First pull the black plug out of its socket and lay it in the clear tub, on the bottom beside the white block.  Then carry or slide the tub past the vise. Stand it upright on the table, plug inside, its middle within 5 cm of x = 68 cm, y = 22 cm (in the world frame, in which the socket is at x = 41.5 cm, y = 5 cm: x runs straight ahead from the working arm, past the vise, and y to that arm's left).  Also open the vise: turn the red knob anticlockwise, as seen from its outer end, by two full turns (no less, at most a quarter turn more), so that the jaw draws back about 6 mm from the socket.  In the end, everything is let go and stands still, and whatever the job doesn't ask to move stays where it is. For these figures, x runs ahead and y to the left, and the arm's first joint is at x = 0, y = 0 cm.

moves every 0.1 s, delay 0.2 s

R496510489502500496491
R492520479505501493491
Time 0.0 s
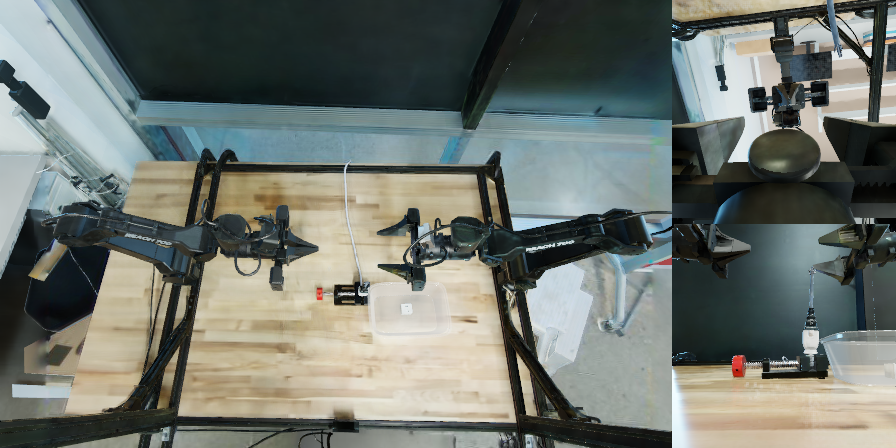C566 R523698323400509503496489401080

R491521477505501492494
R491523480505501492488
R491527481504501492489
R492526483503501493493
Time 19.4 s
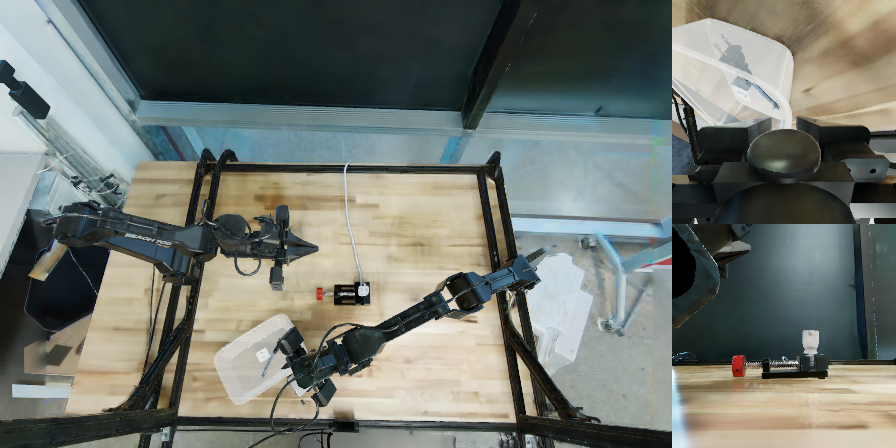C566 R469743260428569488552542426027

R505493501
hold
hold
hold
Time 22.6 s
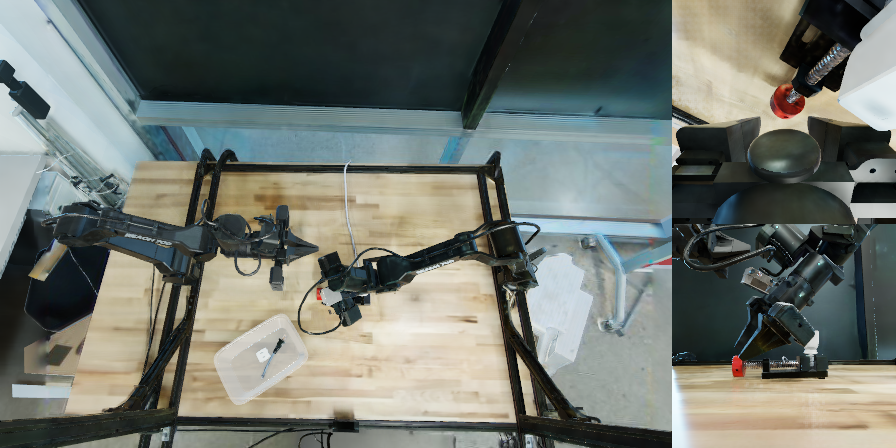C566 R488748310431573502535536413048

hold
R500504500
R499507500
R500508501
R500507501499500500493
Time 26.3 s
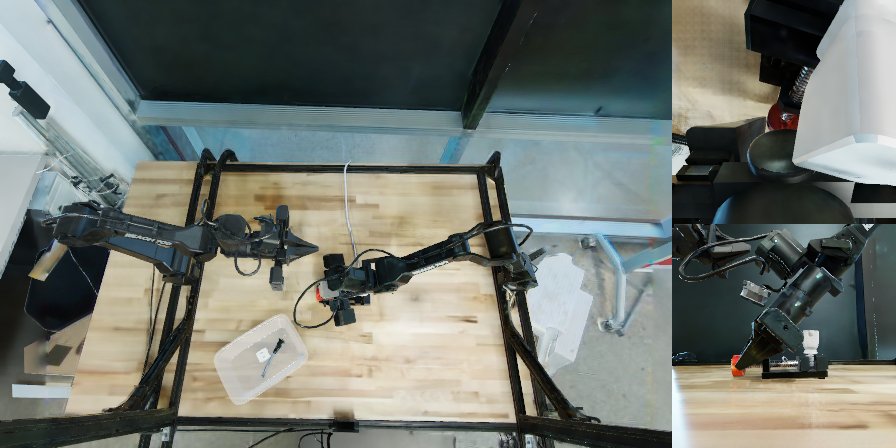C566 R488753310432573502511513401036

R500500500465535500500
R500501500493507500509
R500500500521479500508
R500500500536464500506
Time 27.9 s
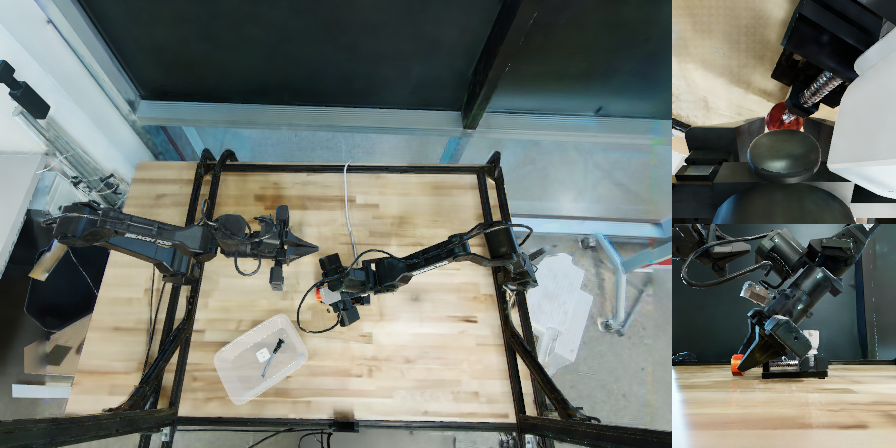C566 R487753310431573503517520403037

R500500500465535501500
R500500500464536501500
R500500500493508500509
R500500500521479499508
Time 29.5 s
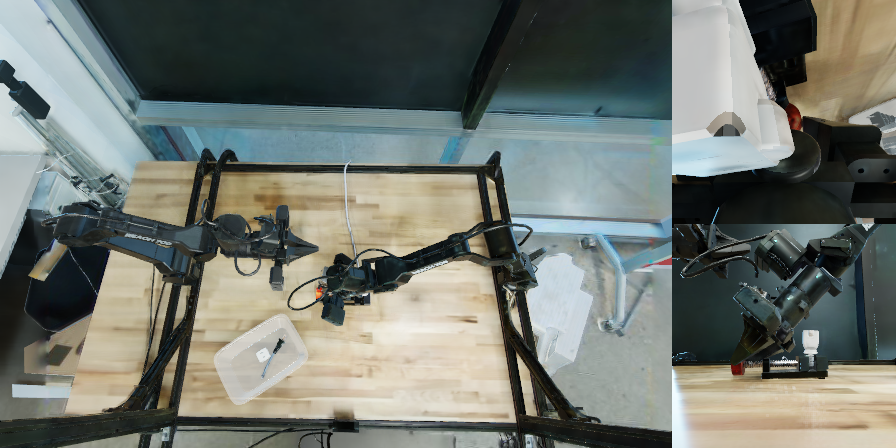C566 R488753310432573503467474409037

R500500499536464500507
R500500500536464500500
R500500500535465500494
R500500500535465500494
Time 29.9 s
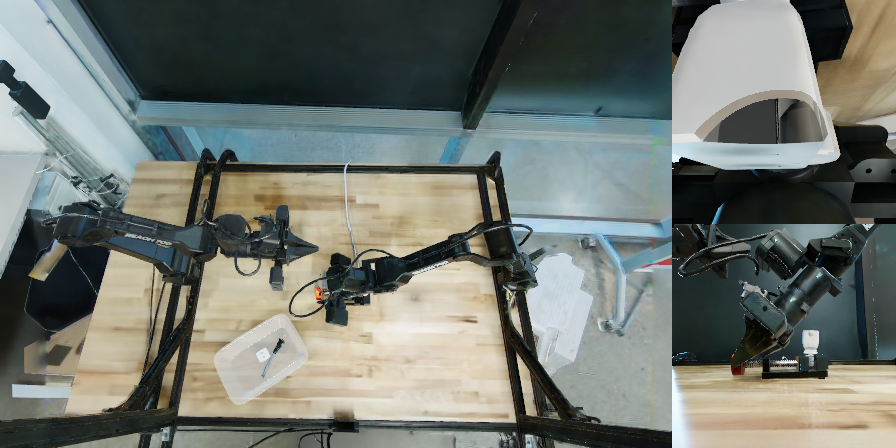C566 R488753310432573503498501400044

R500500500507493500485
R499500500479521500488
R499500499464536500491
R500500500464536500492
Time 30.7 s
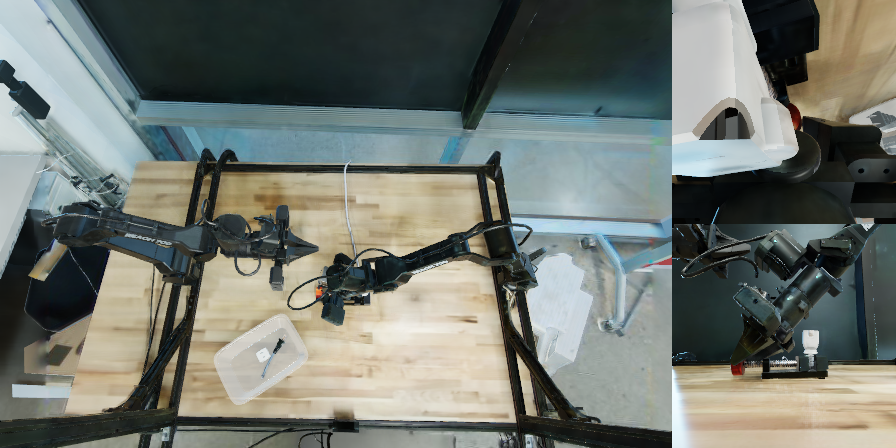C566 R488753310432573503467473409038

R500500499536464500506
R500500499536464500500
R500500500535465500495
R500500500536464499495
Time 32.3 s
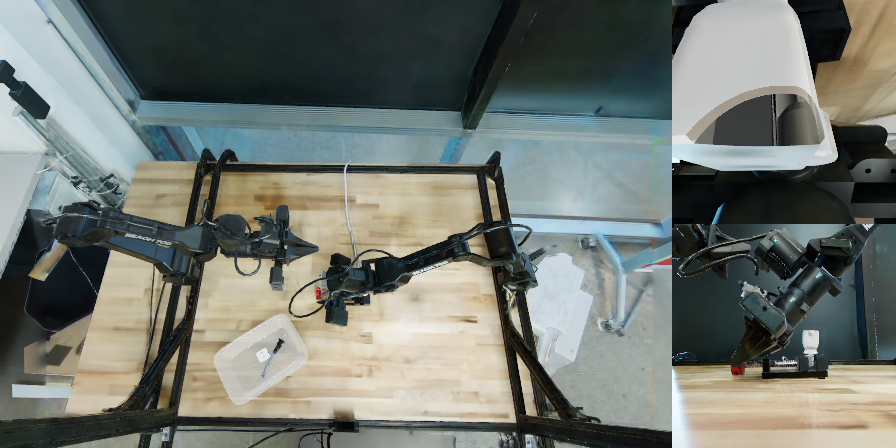C566 R487753310431573503504507400043

R500500500521479500500
R500500499507493500500
hold
hold
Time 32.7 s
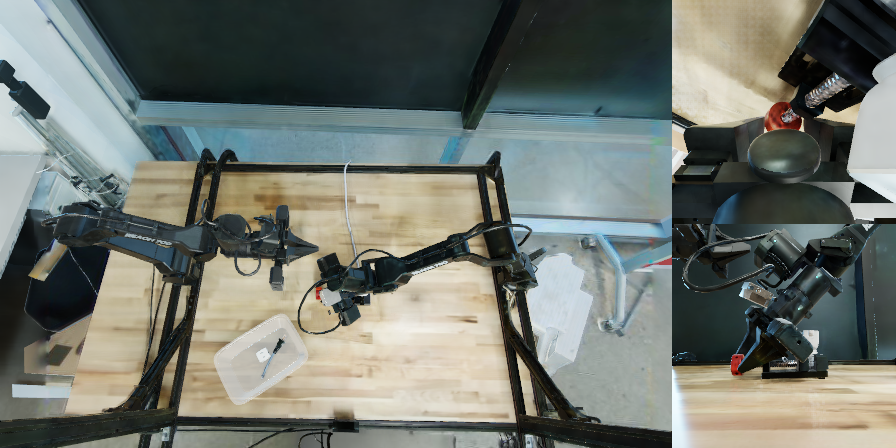C566 R487753311431572502534535413039

hold
R499500499486514500489
R499500499471528500489
R500500499464536500491
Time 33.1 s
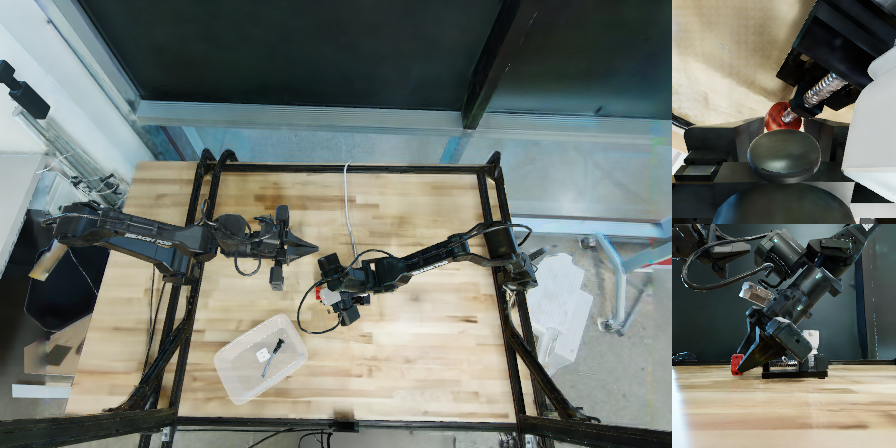C566 R487753311431572503530532410038

R501500500464536500492
R501500499465535501500
R501501499464535500500
R500500500493507500509
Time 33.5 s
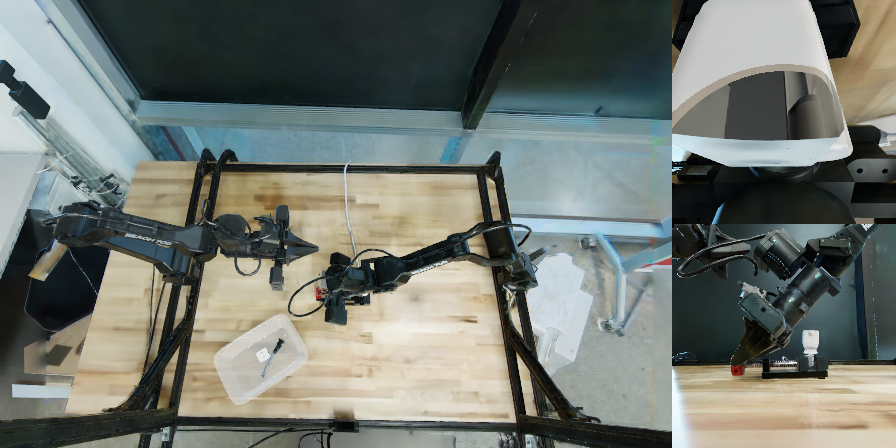C566 R487753311432573504485491402036

R499500499521479500508
R500500500536463500506
R500500500536464500500
R500500501535465500495
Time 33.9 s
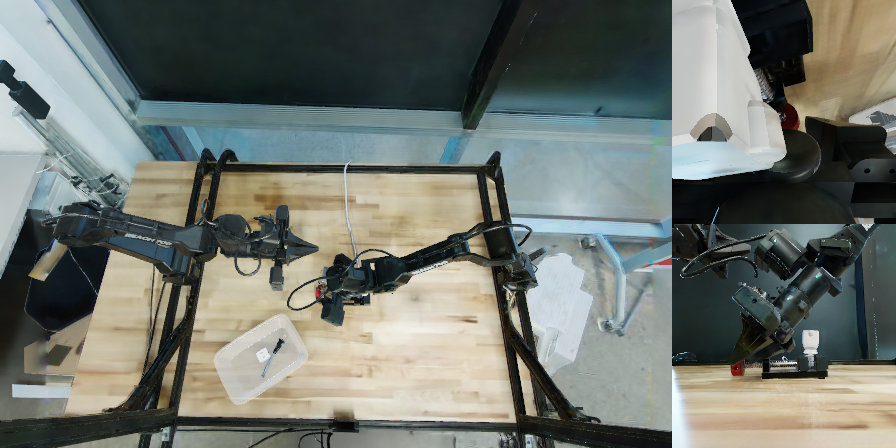C566 R487753310432573503491496400043

R500501501536465500495
R499500500507493500486
R500500500479521500488
R500500499463536500491
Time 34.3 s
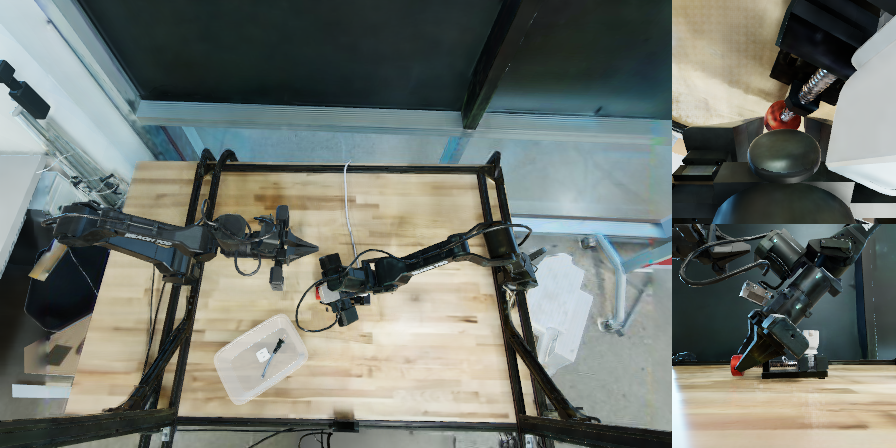C566 R487753311431572503531533411038

R501501499464535500492
R500500500465536500500
R500500499464536500500
R500500499492507500509
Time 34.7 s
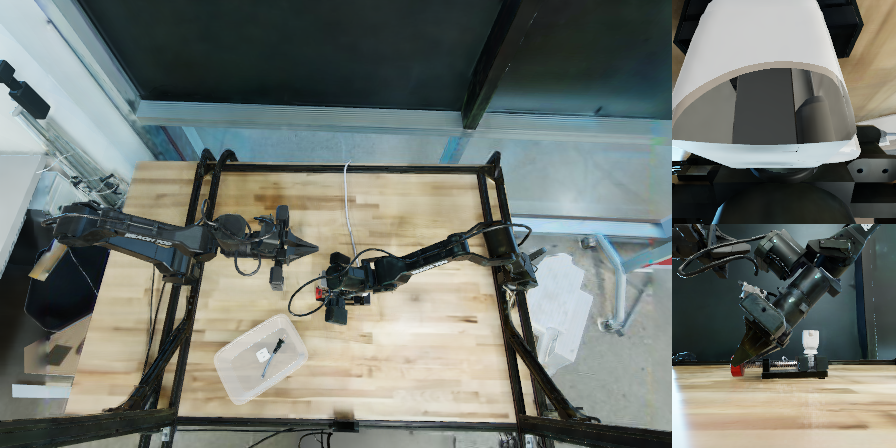C566 R487753311432573503485491402036

R500500499521479500508
R500500499536464500506
R500500500536464500500
R500500500536464500494
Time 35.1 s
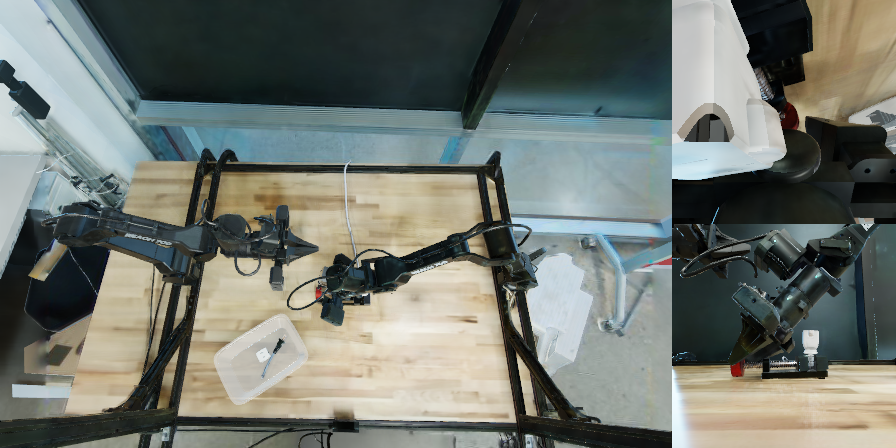C566 R487753310432573503491496400043

R500501500536464499494
R500500501507493500486
R500500501478522500489
R501501500463536500491
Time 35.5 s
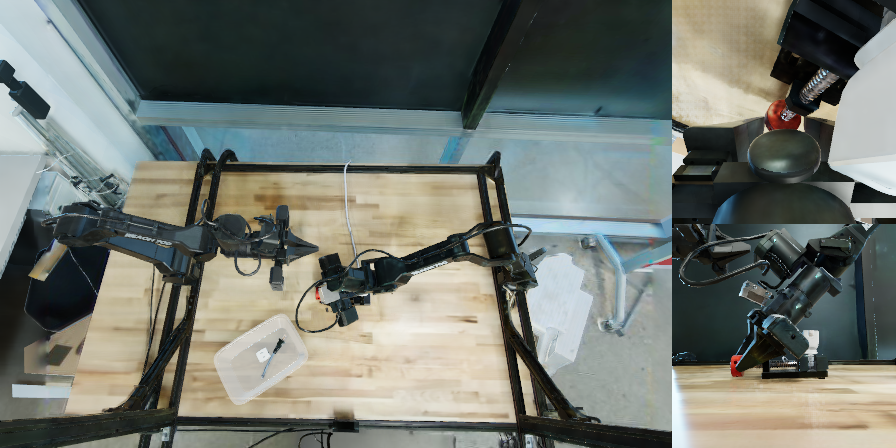C566 R487753311431573502530532410039

R500499500464536500492
R500500500465535500500
R499500499465536500500
R500500499493508500509
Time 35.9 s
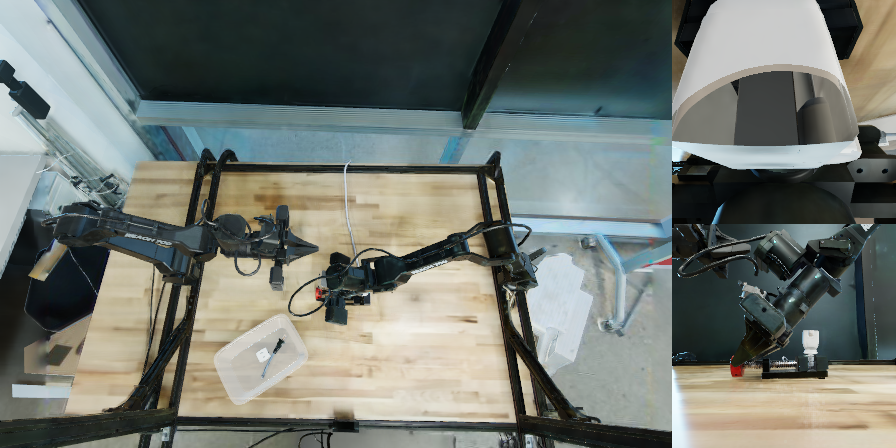C566 R487753311432573503479485403037

R500500499521479500508
R500500499536463500507
R500500500535464500500
R500500501535465500494
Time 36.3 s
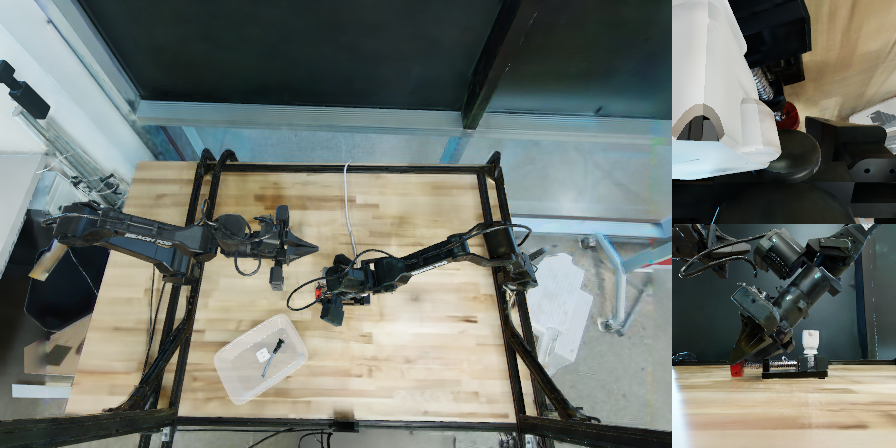C566 R487753310432573503492496400044

R500500501535465500494
R500500500507493500485
R500500500479521500488
R500500500464537500491
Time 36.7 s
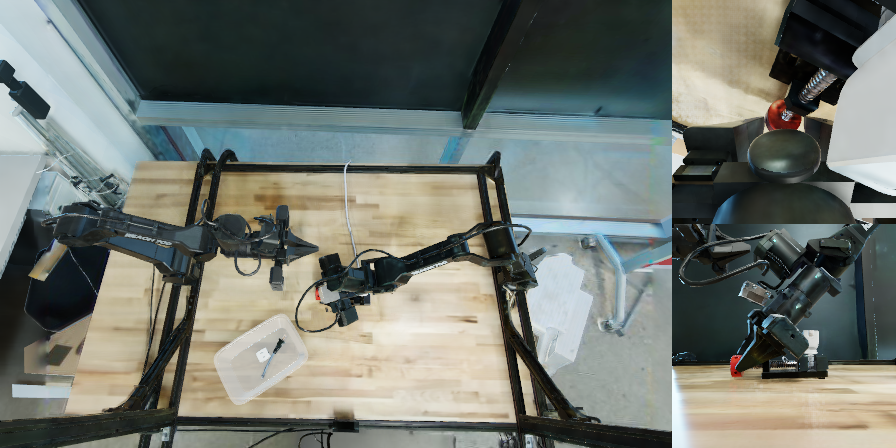C566 R487753311431573502532533411038

R500500500464536500492
R500500499465535500500
R500501500464535500500
R500501500493507500509
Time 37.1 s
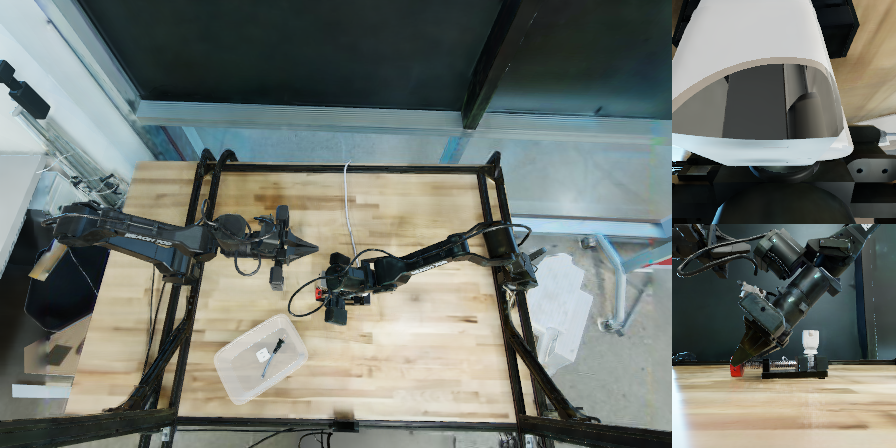C566 R487753310432573503479485403037

R500501499521479500509
R500500499536464500507
R500500501536464500500
R500500501535465500494
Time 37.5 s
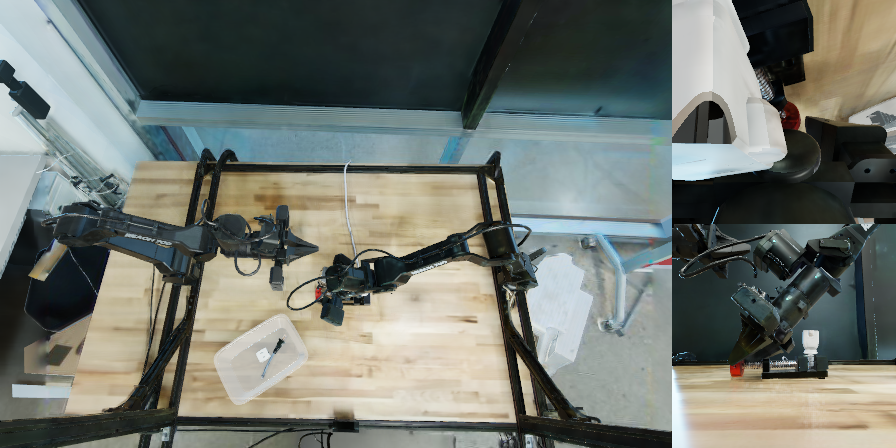C566 R487753310432573502492496400044

R500500500536465500494
R500500501521479500495
R500500500507493500500
hold
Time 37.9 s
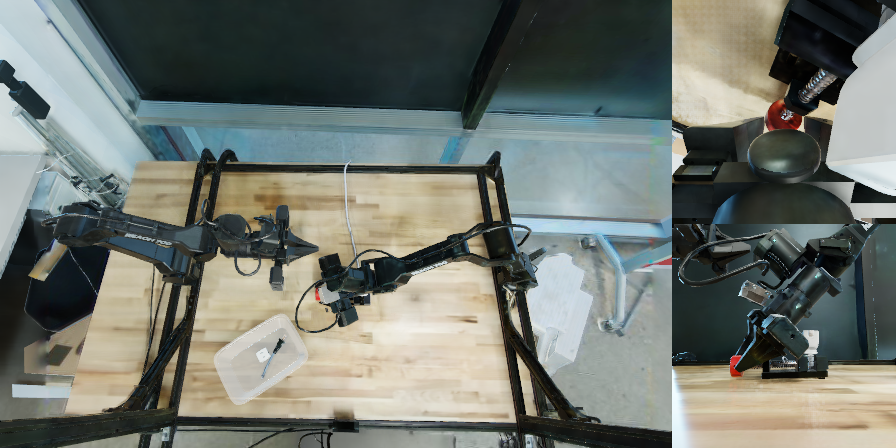C566 R487753310431573502533533411040

hold
hold
hold
R500500500486514500489
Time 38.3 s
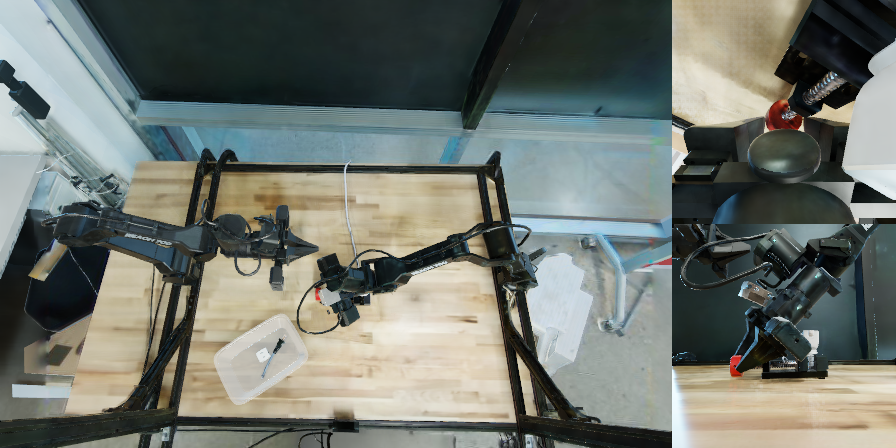C566 R487753310431573502534535413039

R500500500472528500489
R500500500464536500491
R500500501464536500492
R500501500464536500500
R500501500464536500500
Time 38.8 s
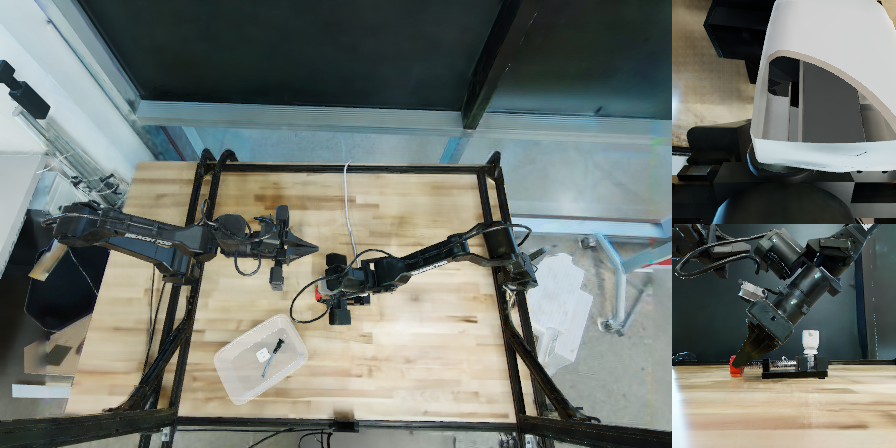C566 R487753310432573503492496400036

R500501501493507500509
R500500500521479500508
R500501500537464500506
R500501500536464499500
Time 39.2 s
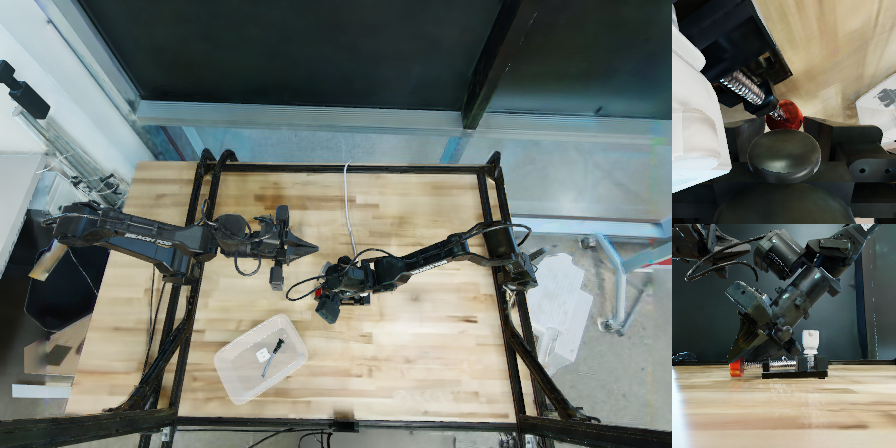C566 R487753310432573503479484403043

R500500500535465499495
R500499500536464500495
R500500501507493500486
R500500500478522500488
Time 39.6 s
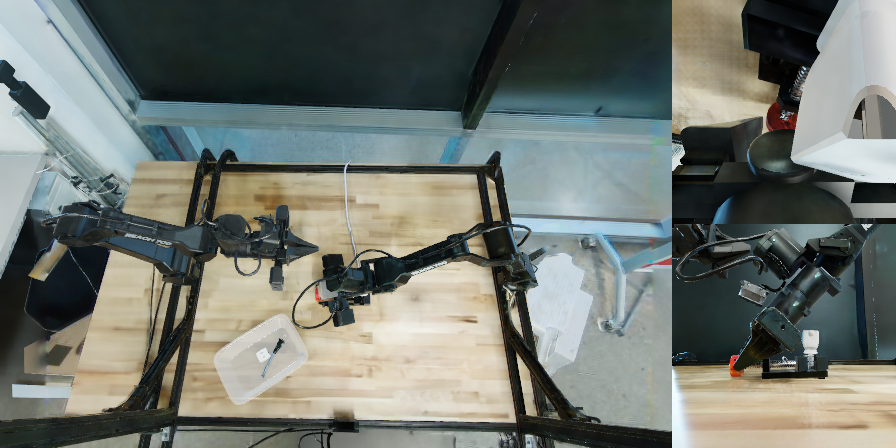C566 R487753310431573502529530409040

R499499501463537500491
R500501500464536500492
R499499500465535501500
R500500500465536500500
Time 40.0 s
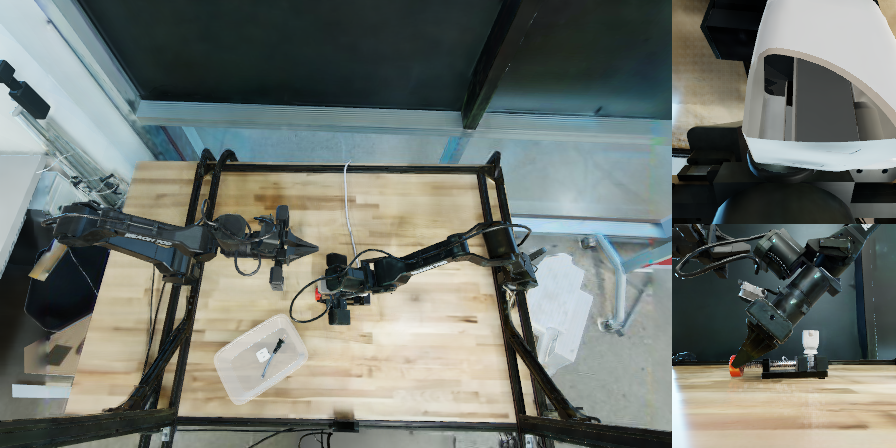C566 R487753310432573503492496400036

R500501500493507500509
R500500500521479500508
R501501500536464499506
R500501501536465499500
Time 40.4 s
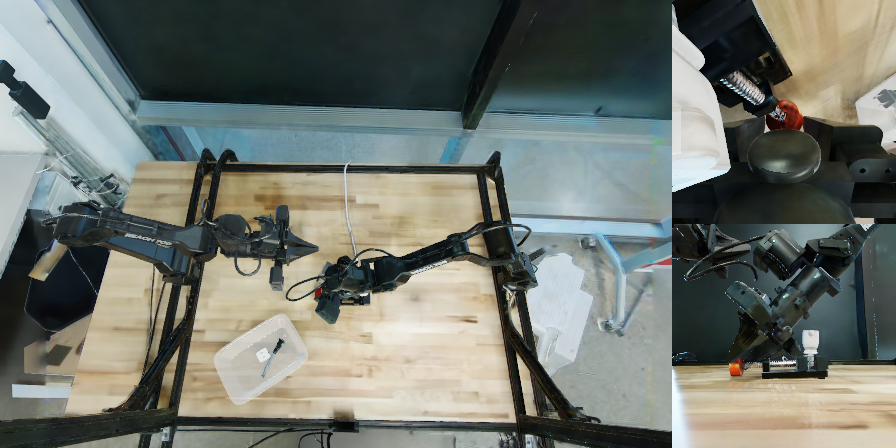C566 R487753310432573503479484404043

R499499501535465500494
R500500500536464500494
R500501501507493500486
R500501501479522500489
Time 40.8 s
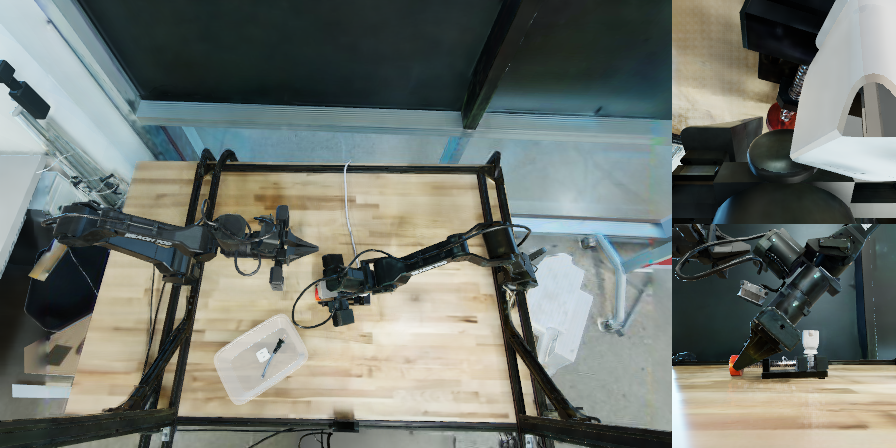C566 R486753310431573502529530409040

R500499500463537500491
R500500501464536500492
R499500500465535501500
R500500500465535500500
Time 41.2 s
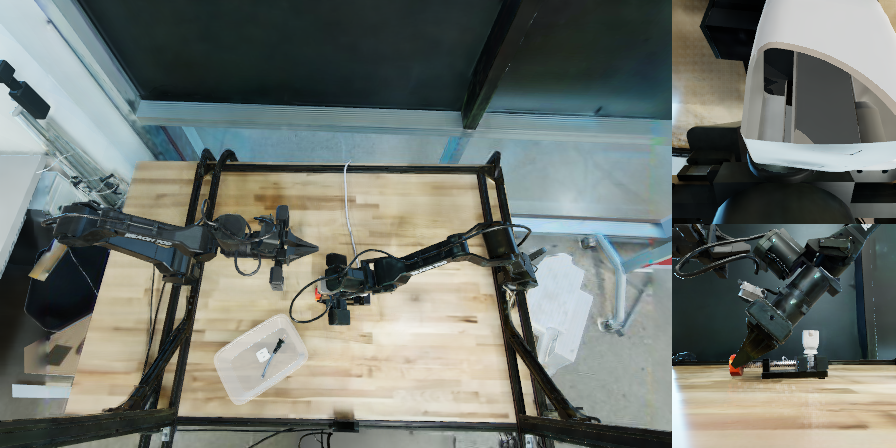C566 R487753310432573503492496400036

R500500501493507500509
R500500500521479500508
R500500500536464500506
R500500500536465500500
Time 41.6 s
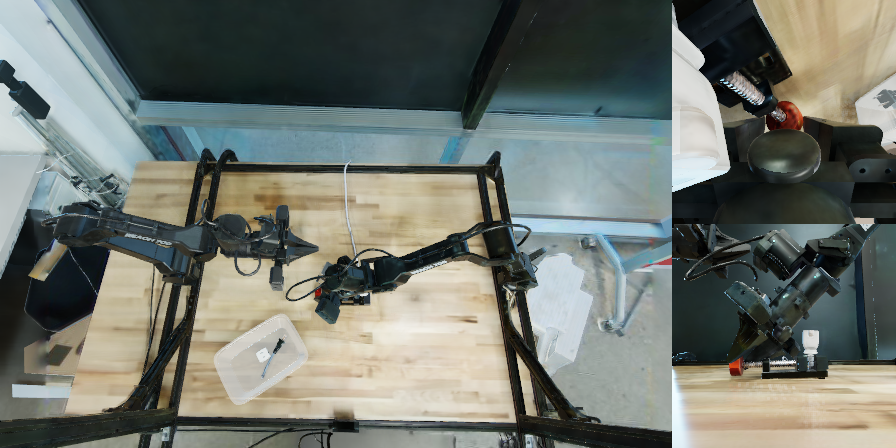C566 R487753310432573503479484404043

R500500500535465500494
R500501500535465499494
R500501501507493499486
R500500501479521500489
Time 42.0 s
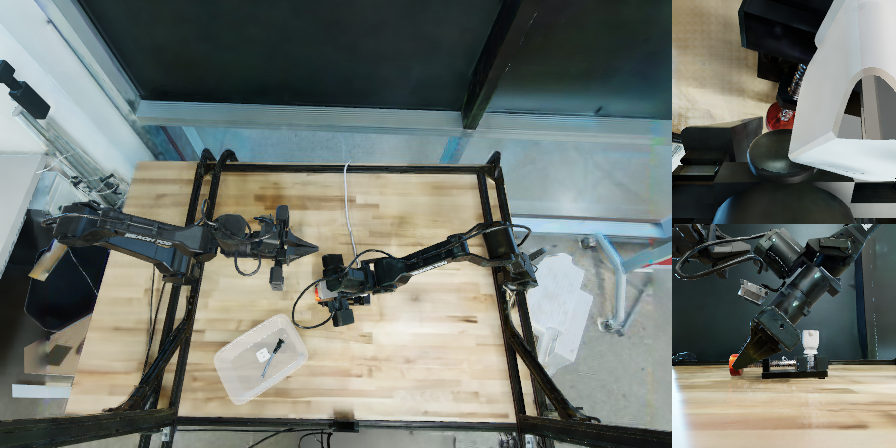C566 R486753310431573502529530409040

R500500500464536501491
R500501501464536500492
R500500500464536500500
R500500501464536500500
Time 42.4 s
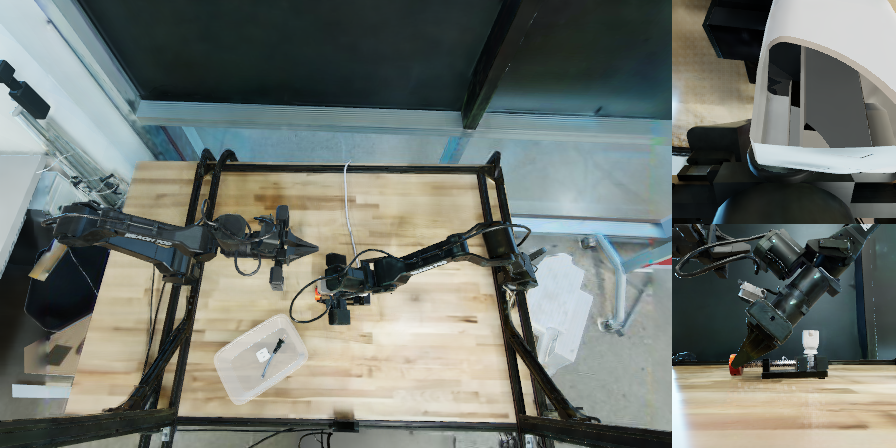C566 R487753310431573503492496400036

R500500500492508500509
R500501500521479500508
R500500500537464500507
R500500500536464500500
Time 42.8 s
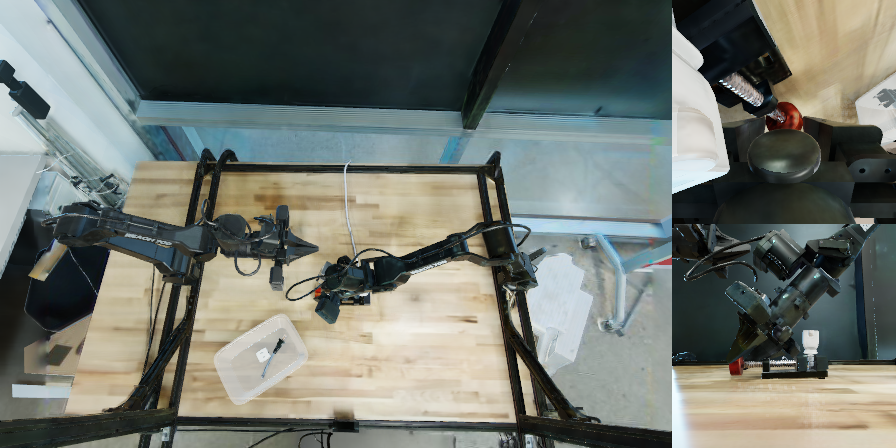C566 R487753310432573503479484404043

R500500500535465499494
R500500501536465499494
R500500501522479500495
R500500501507493500500
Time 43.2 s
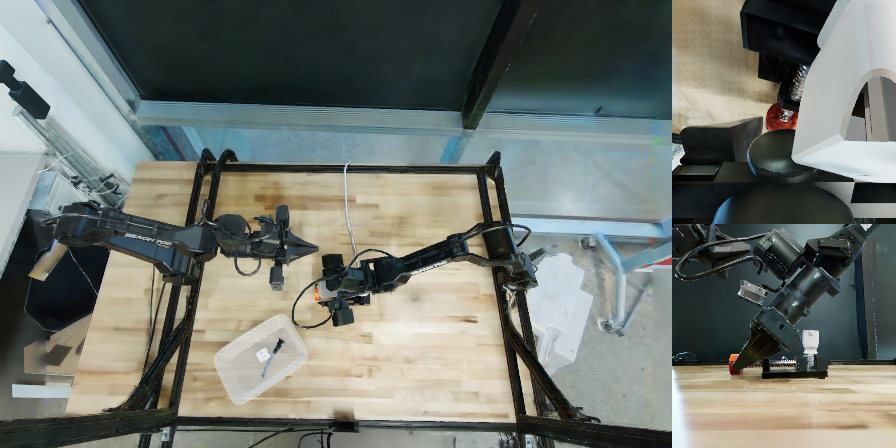C566 R486753310431573502529530409040

hold
hold
hold
hold
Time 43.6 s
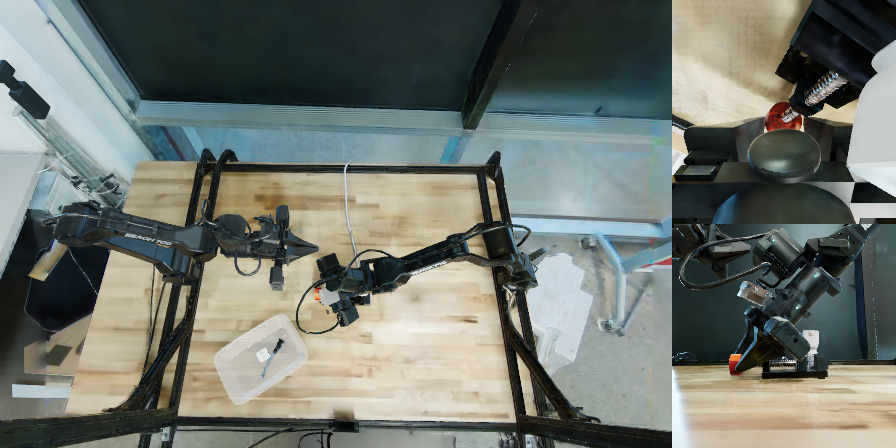C566 R486753310431573502534535413039

R500500500486514500489
R500500500472528500489
R500500500463537500491
R500500500464536500492
R500500500465536500500
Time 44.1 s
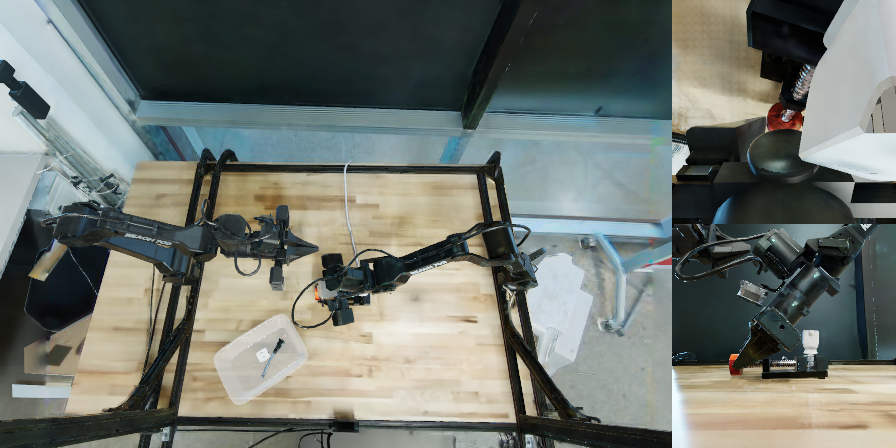C566 R487753310432573503504508400036

R500500500465536500500
R500500499493507500509
R500501500521479500509
R500501500536463500507
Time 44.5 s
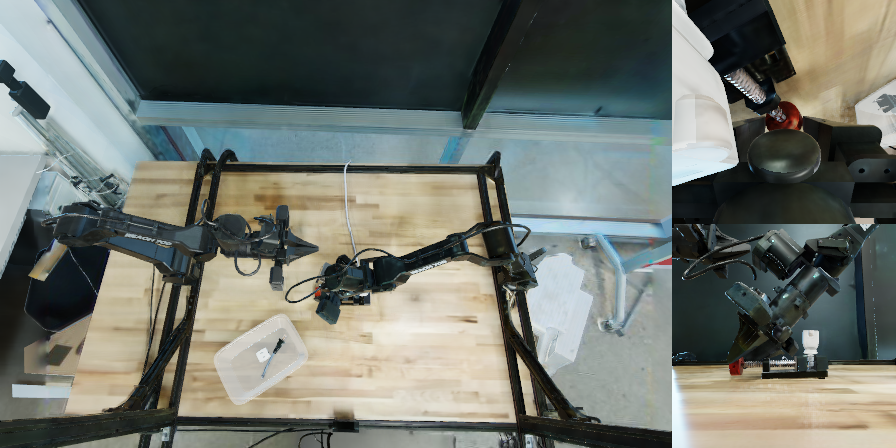C566 R487753310432574504463471412038

R501501500535464500500
R501500500535465500494
R500501500536465500494
R500500500507493500485
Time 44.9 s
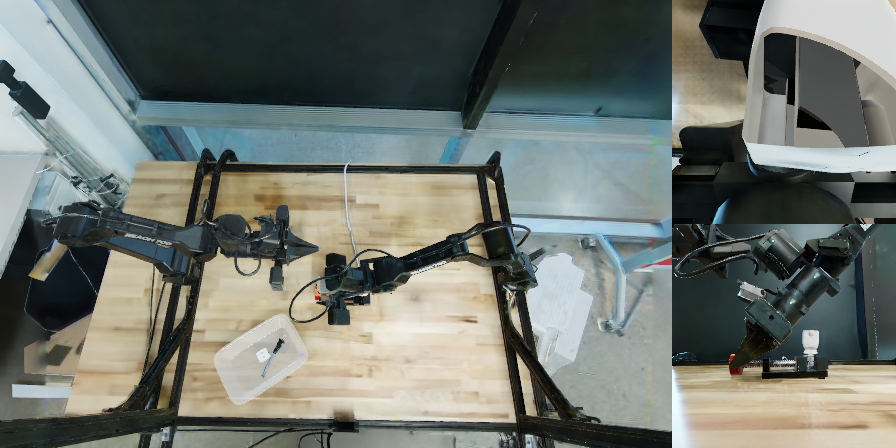C566 R486753310431573502517519403043

R500500500479521500488
R500500500463536500491
R500500500464536500492
R500501499464536500500
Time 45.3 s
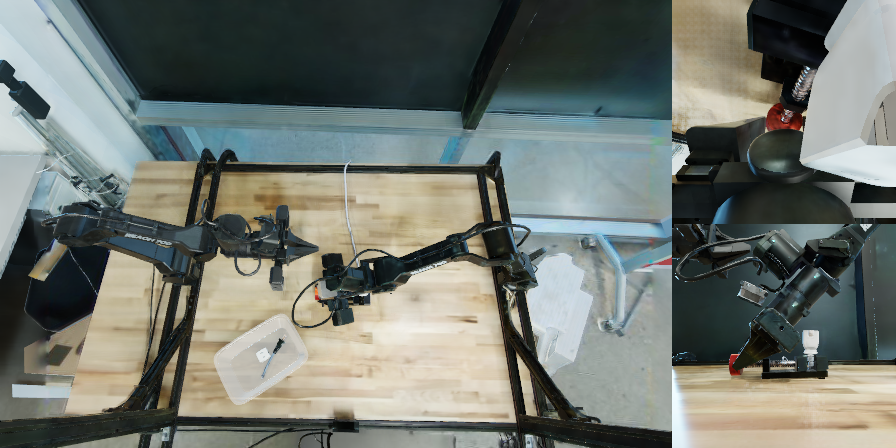C566 R486753311431573503504508400036

R500500499464536500500
R500499499493507500509
R500500499521478500508
R500500499537463500506
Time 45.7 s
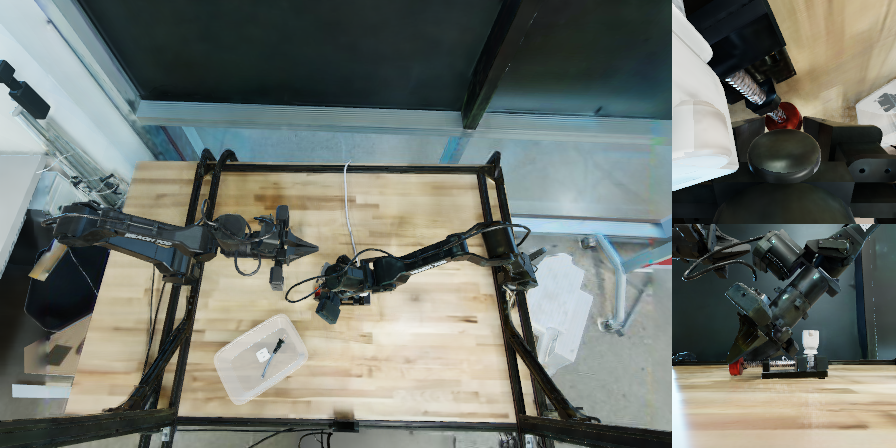C566 R487754310432574504463470412038

R500501500536464500500
R500501500535465499494
R501501500535465499494
R501500501507493500486
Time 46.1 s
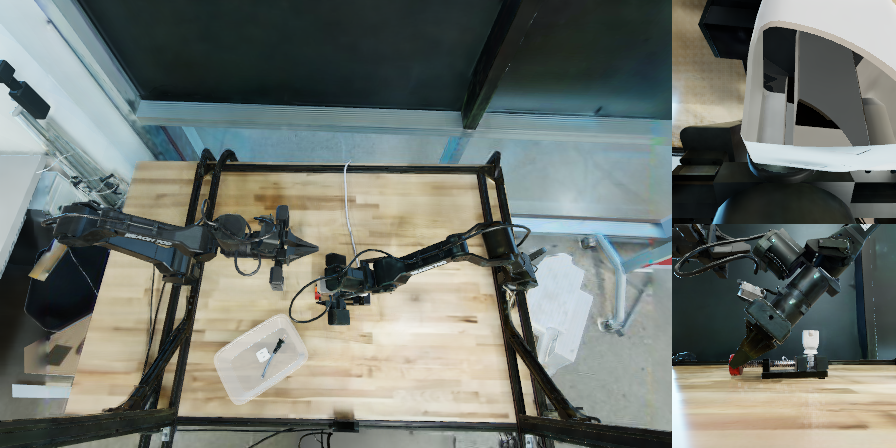C566 R486753310431573502517519403043

R500500500479521500489
R500500499463537500491
R500500500464536500492
R500501499465535500500
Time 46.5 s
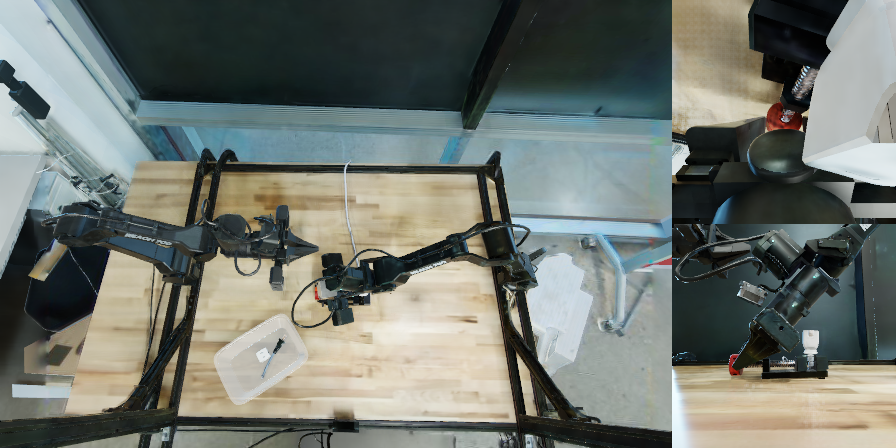C566 R486753311432573503503507400036

R500500499464535500500
R500500499492507500509
R500501500521479500508
R500501499537464500506
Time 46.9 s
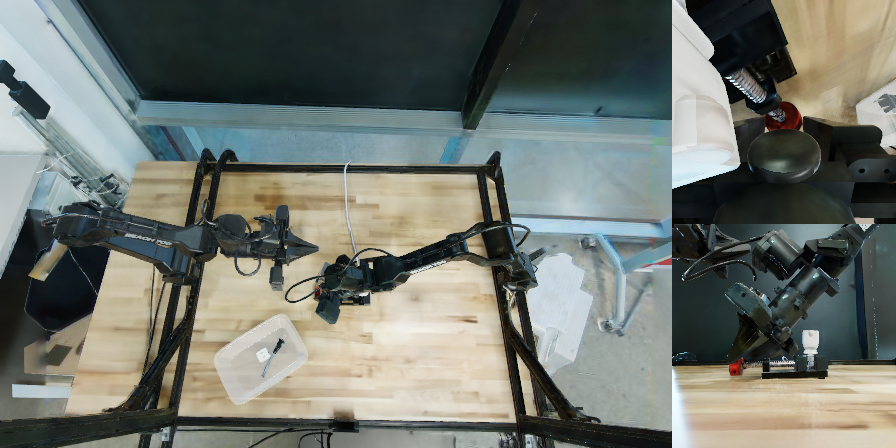C566 R487754310432574503463470412038

R500500500536465500500
R501501500535465500495
R501501500535465499495
R500500500507493500486
